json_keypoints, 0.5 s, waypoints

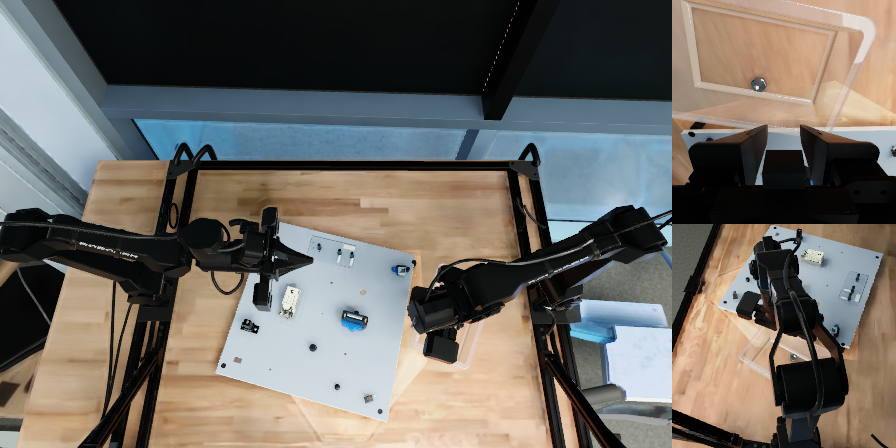R 274 74 99, 16 -5 -99, 24 97 -1, 32. Camera 470 309 1046, 2 -43 -90, -100 -2 -1
{"arm": {"points": [254.9, 80.9, 217.1, 268.2, 49.3, 99.3, 280.5, 99.4, 98.5]}}

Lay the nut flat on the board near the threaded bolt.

{"arm": {"points": [230.2, 54.7, 155.1, 242.3, 20.4, 37.8, 263.4, 68.1, 37.7]}}
